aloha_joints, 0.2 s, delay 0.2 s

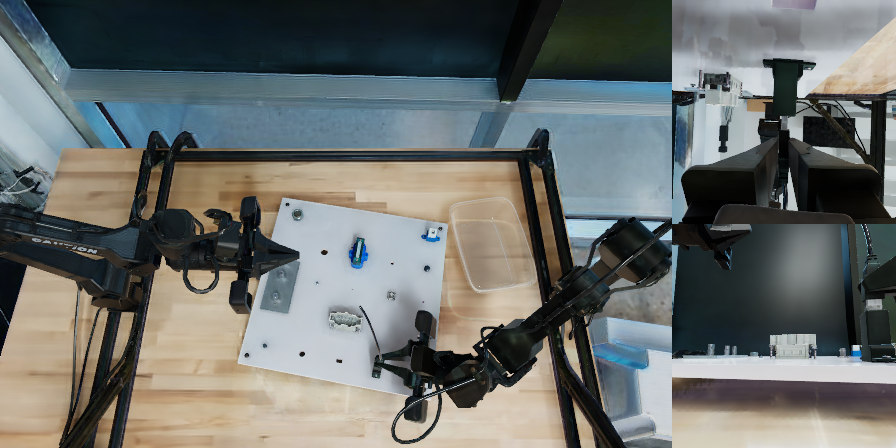R joints 35 100 35 35 43 18, 389 131 101, 91 -19 -37, 19 98 -3, 7. Camera 461 294 1020, 1 -43 -90, -100 0 -1
[0.619, 1.739, 0.615, 0.619, 0.759, 0.321, 0.09]

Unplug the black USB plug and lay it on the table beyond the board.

[0.619, 1.729, 0.628, 0.602, 0.757, 0.322, 0.00]
